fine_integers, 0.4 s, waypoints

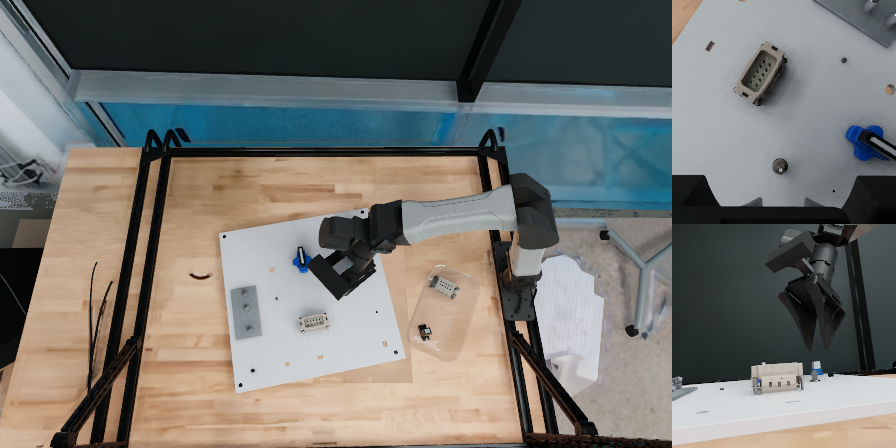R 406 6 97, 34 23 -91, 68 -73 6, 37. Camera 462 314 1072, -2 -40 -92, -100 1 2
40624,627,9729,-27725,-11035,-6263,3731

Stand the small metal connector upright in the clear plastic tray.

42024,1838,4658,-27498,-11127,-4697,3709
